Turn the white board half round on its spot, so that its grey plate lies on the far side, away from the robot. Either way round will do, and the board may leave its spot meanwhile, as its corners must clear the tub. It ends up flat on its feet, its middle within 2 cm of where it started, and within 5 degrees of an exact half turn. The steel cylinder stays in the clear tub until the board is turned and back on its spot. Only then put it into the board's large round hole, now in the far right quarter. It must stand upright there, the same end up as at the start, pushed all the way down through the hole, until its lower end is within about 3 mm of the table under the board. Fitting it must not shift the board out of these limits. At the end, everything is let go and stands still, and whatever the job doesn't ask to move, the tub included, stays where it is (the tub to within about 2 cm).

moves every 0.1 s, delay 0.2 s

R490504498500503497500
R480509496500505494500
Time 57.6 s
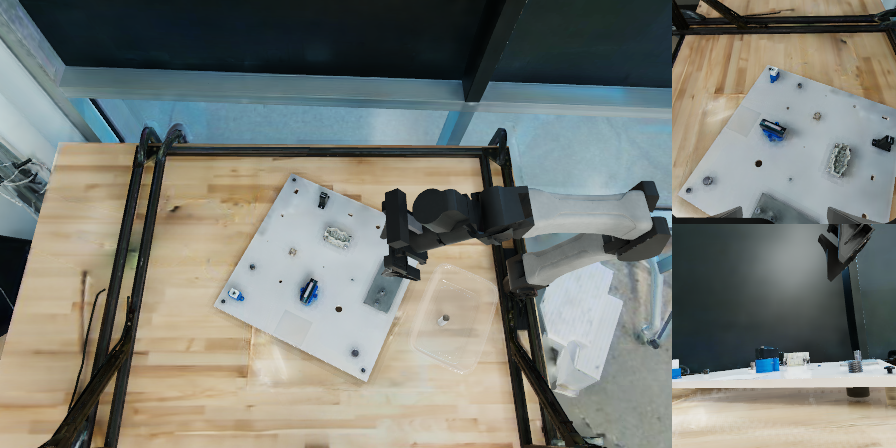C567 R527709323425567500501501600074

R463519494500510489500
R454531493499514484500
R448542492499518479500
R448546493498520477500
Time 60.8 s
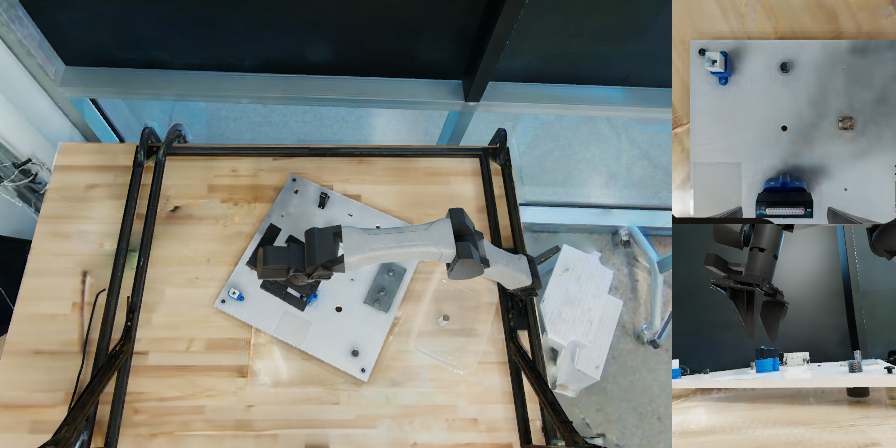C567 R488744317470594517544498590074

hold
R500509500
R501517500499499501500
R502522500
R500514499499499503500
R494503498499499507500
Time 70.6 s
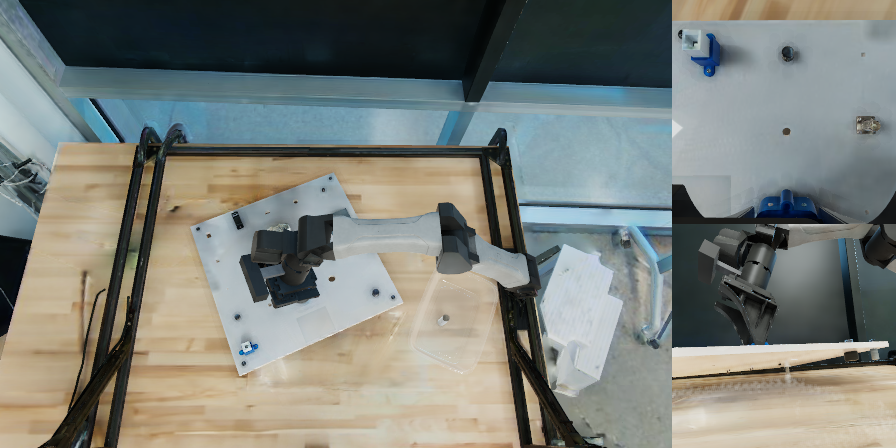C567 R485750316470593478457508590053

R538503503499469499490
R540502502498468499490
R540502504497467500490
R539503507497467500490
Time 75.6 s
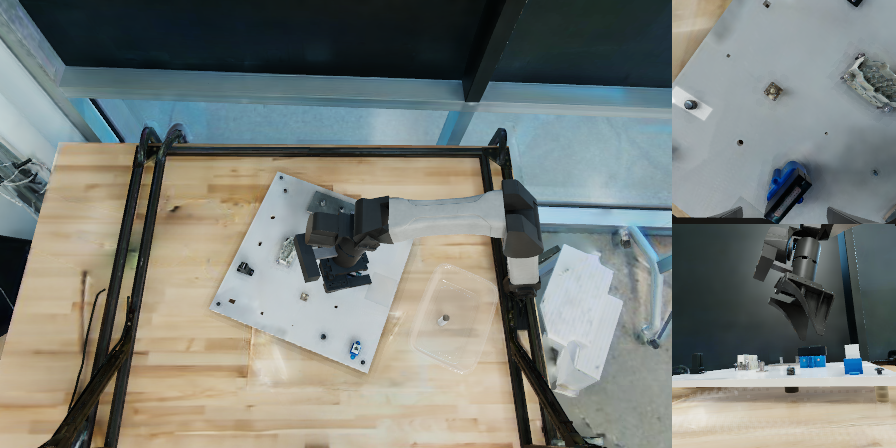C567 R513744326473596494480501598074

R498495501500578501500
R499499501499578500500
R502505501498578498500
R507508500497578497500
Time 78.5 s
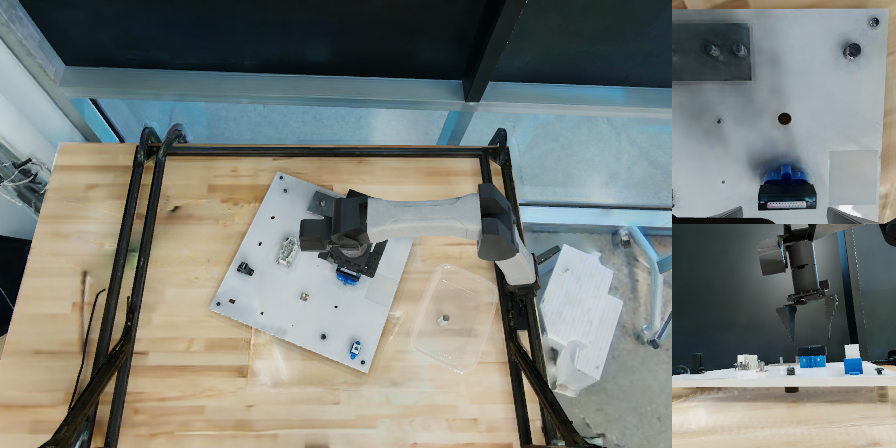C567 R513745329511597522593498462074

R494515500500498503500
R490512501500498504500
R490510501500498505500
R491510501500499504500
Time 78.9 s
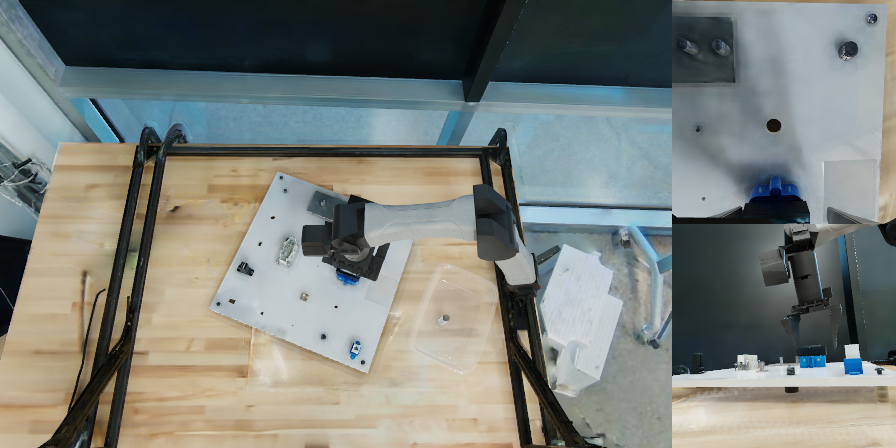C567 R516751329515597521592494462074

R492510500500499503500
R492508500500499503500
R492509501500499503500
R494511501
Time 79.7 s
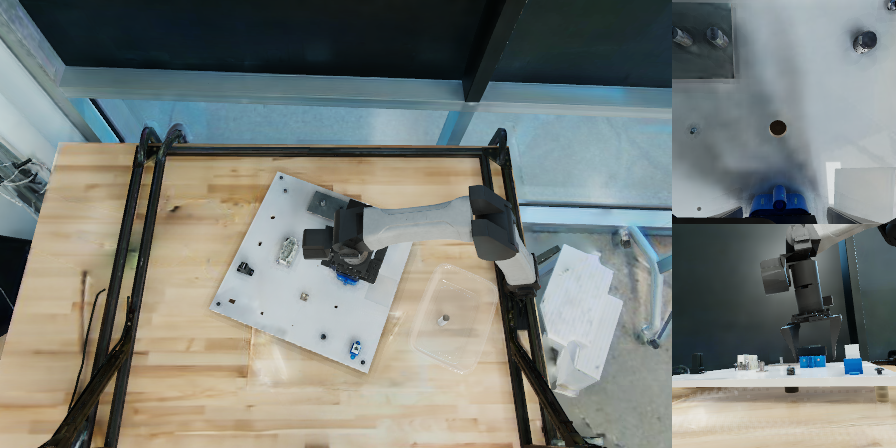C567 R515755329512597522593496463074

R495504501
R495503500
R496503500
R497503500
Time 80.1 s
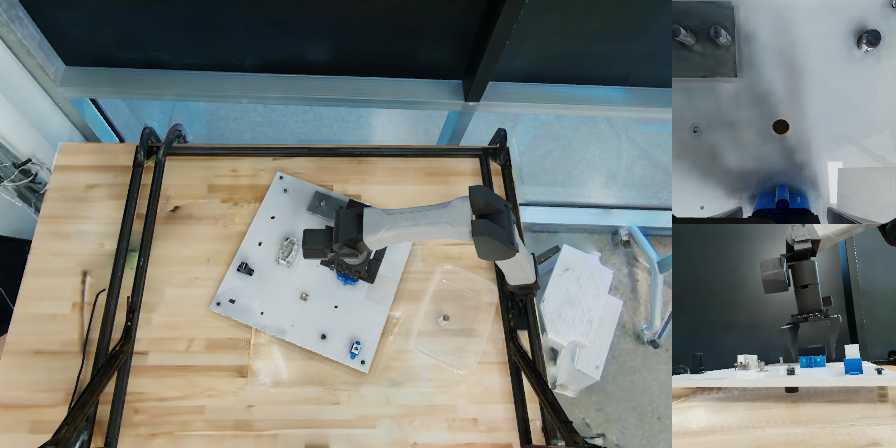C567 R514756329511597522593497463074

R498502500
hold
hold
hold
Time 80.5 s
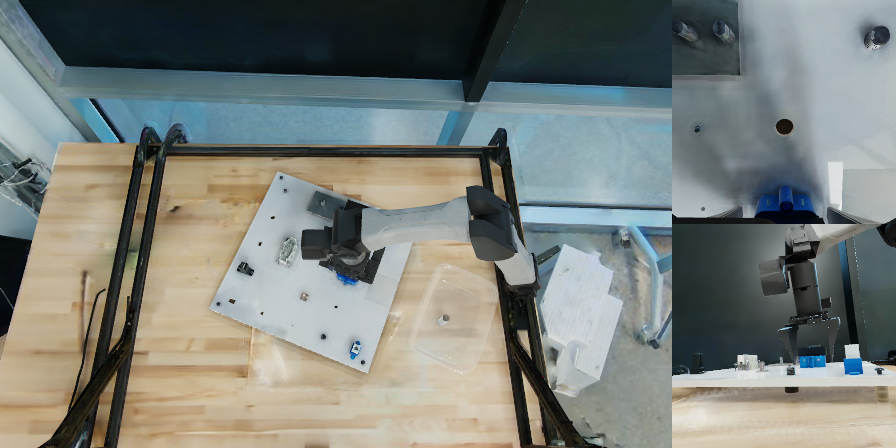C567 R513757329511597522593498463074

hold
R500499500500500500460
R500499501500500500460
R500499500500500500460
R499499501501500501460
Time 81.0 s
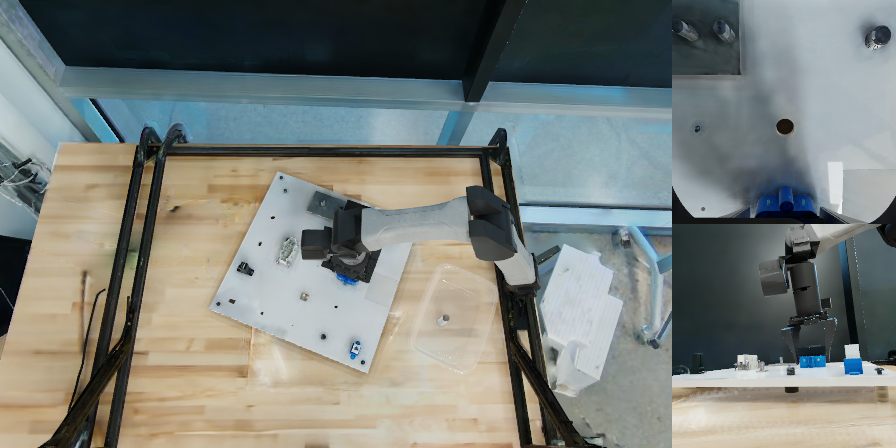C567 R513757329511597521593497464058

R499499501501500501460
R499499501501500501460
R499494501500500500490
R499489501
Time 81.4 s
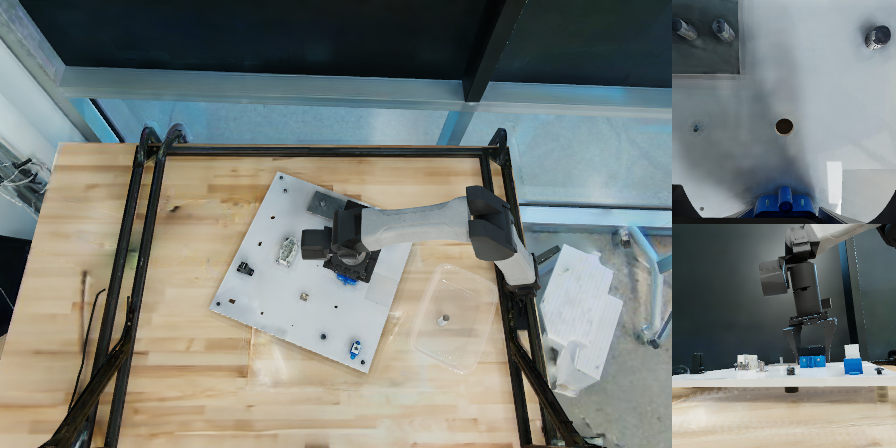C567 R514757329511597521593497464055

R499480501500500499490
R500471501500500498490
R501472500499500497490
R502473500
R504479500498500498490
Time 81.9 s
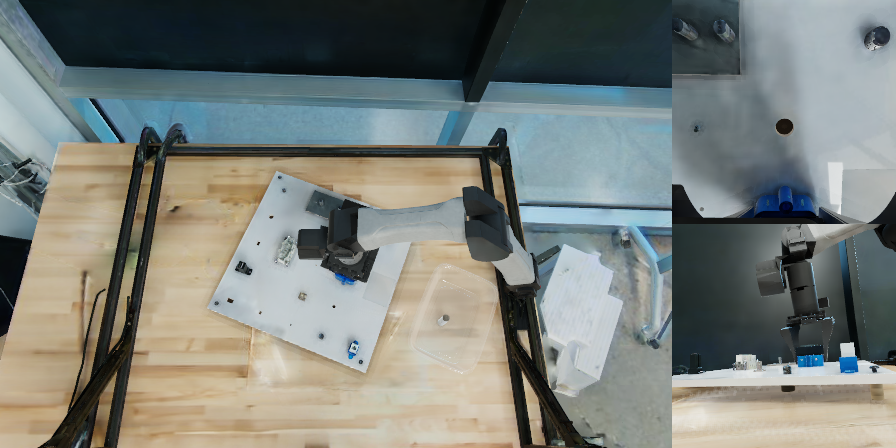C567 R512756329513597521593496464054

R504483500
R504486500
R504487500
R504487500
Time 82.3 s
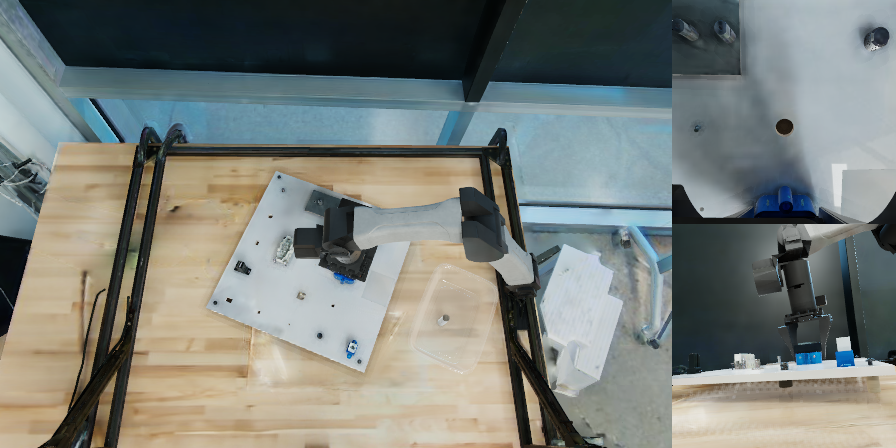C567 R512755329515597521593494463054

R504487500
R504486500
R504487500
R504487500
R504487500
R504488500
R504489499
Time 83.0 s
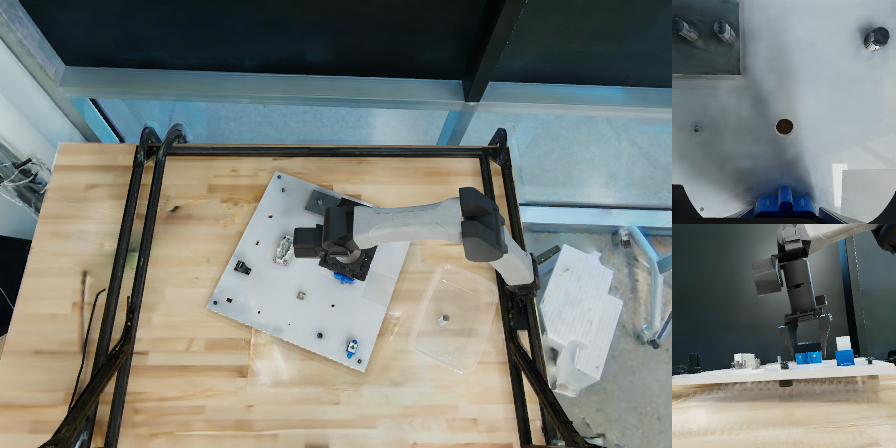C567 R512755330515597521593493464054

R503491499
R502492498
R502492498
R502492498
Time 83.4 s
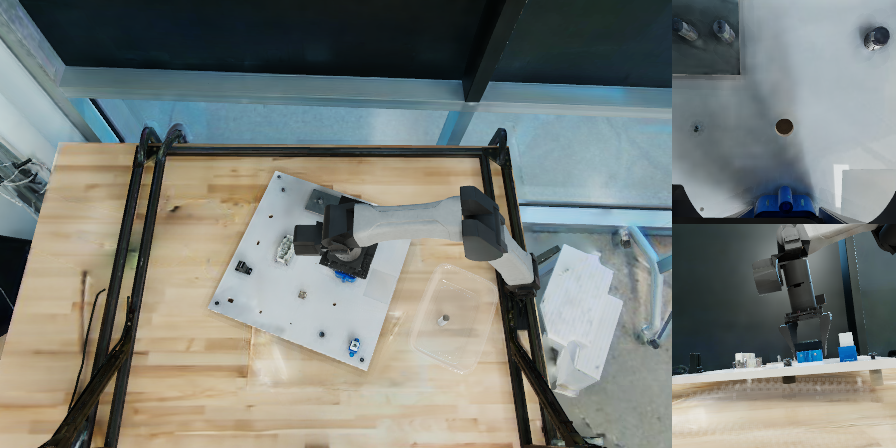C567 R512754330516597520593492464054

R502492498
R502493498
R501493498
R501493498
R501493499
R500494499
R499495500
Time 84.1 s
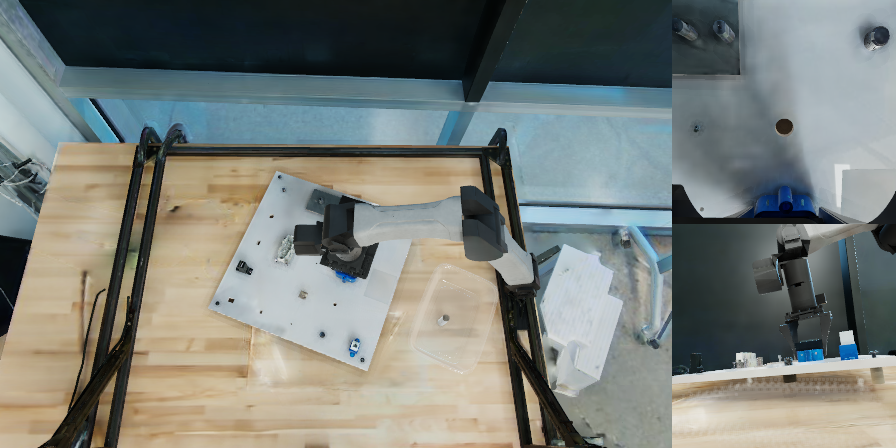C567 R513754330517597520593492464054

R496497500
R494499501
R493500501
R493500501
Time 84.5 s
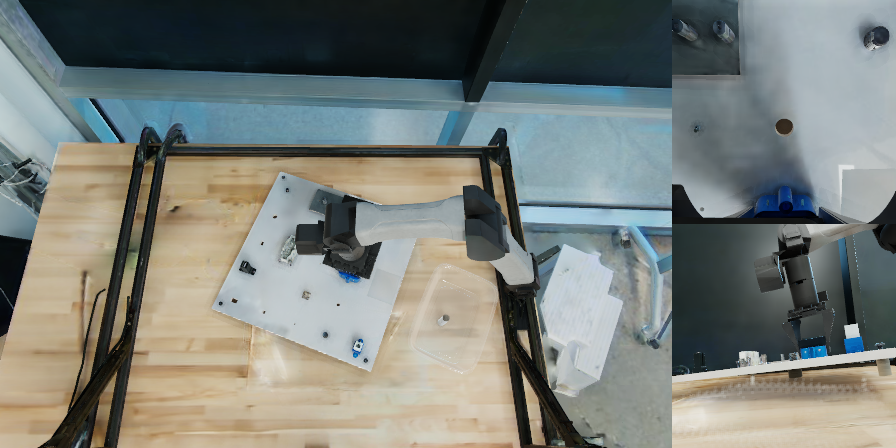C567 R515752329518596519593490464054

R493500501
R491500501500492502490
R489500501500484502490
R483499502500477502490
R477501503500471503490
R471504508499466503490
R465510513499465503490
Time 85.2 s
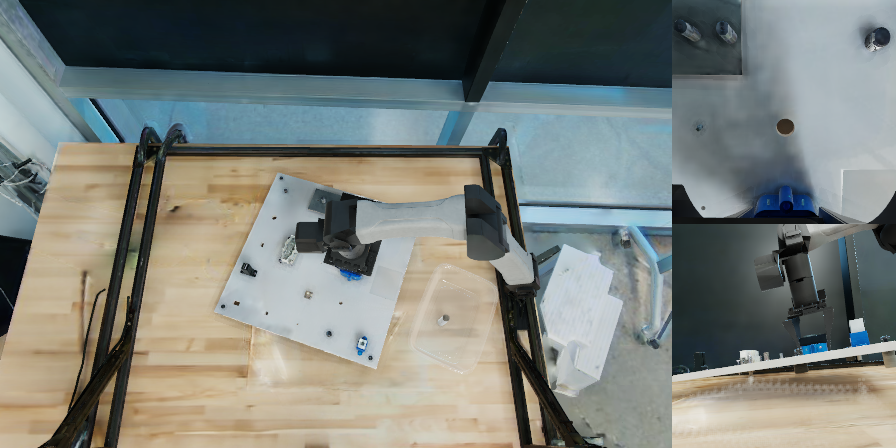C567 R515750331518596521595489470054

R459514518499465504490
R457516522499467505490
R459516524499468506490
R462516523500467505490
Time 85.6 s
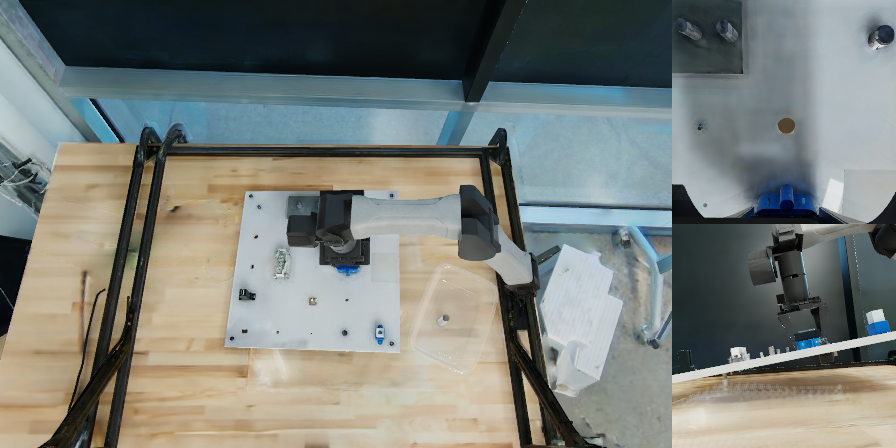C567 R511748333514596523599486499053

R466516519500467505490
R468515515499466505490
R471516511499465505490
R473515508498465504490
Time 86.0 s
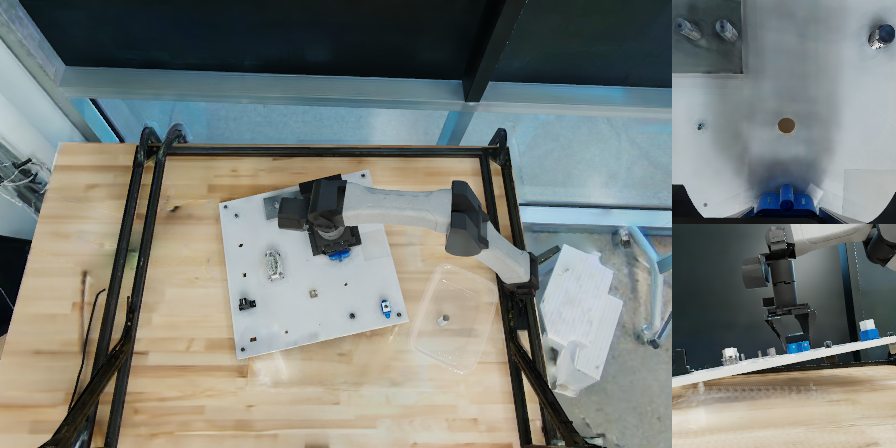C567 R507748341507596525596487523053

R479516507498464504490
R484516506497464504490
R490516507497464504490
R497512508498465503490
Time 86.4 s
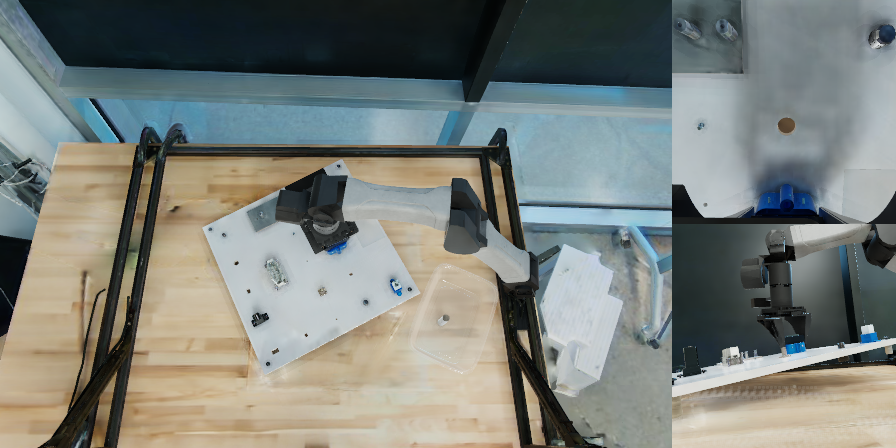C567 R505749345500597526587487548053

R503506506500469501490
R508503504500469499490
R508502502500471499490
R508503501500472499490
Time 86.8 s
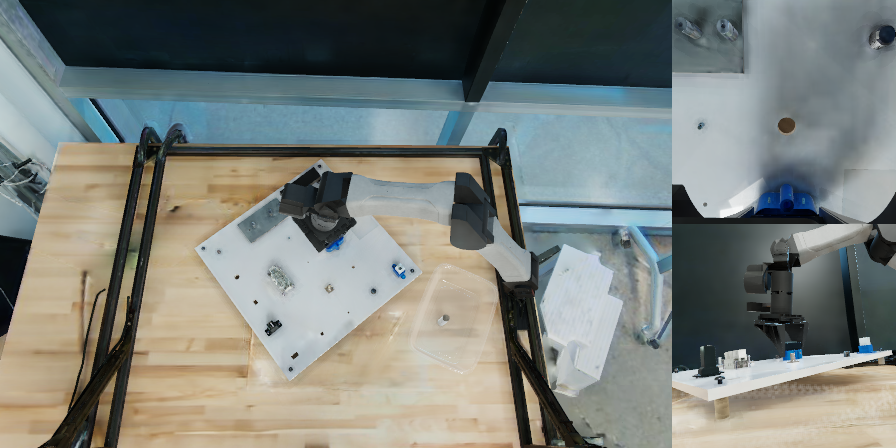C567 R504752348491597522576492564054

R505504501499476500490
R505504501499476500490
R505505500499476500490
R505505500499475501490
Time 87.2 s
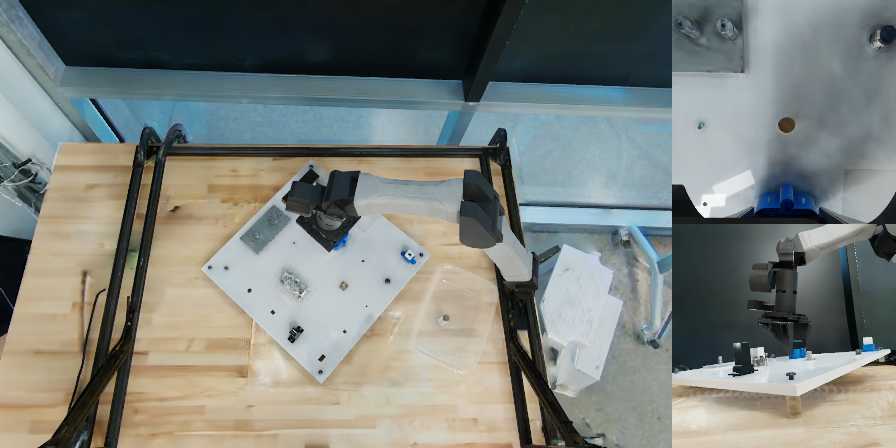C567 R507751349489597521564491576054

R504504499499477500490
R502504498499480500490
R499504498499484500490
R498505497499488501490
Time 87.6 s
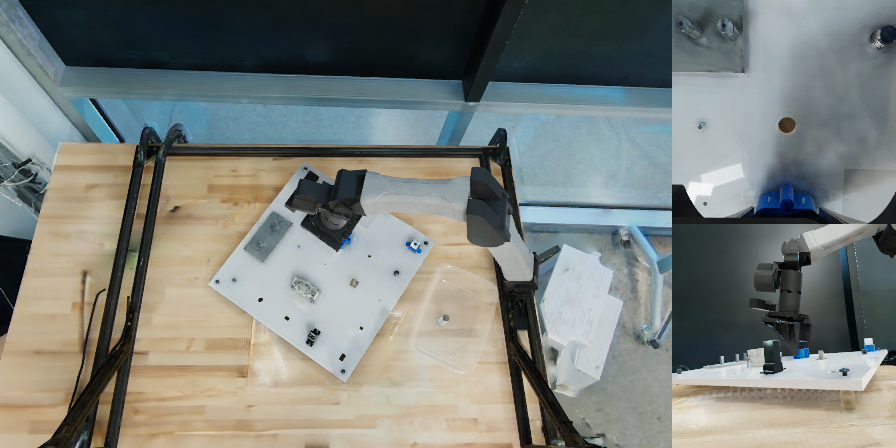C567 R509751350486597519554491584054

R497505496499490501490
R497505496499491501490
R497505496499491501490
R497504497499491501490
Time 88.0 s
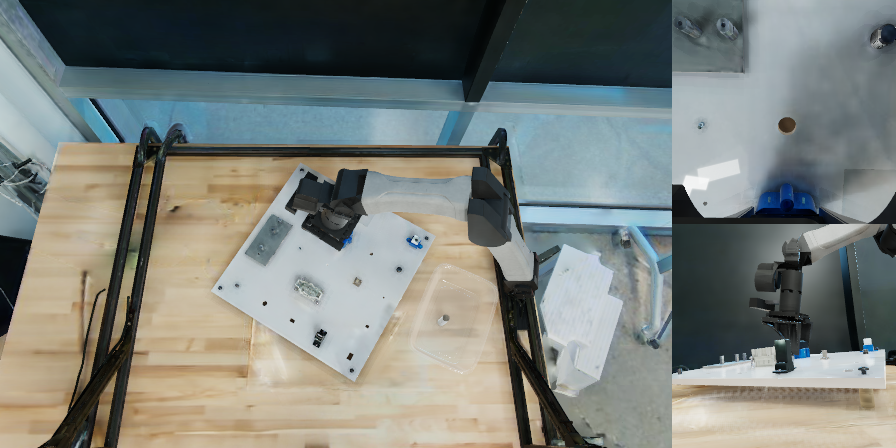C567 R510751350486597518550491586054

R497503497499492500490
R498502498500494500490
R498501499500497500490
R499501499
